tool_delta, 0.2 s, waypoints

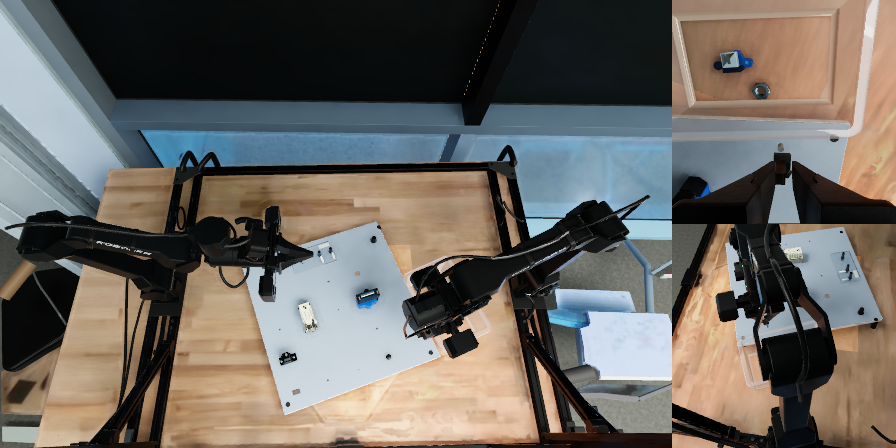R 218 928 225, -6 100 -1, 38 2 -92, 11. Camera 1047, 0 90 44, 100 0 0

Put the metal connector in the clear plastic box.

R526507519500500505489
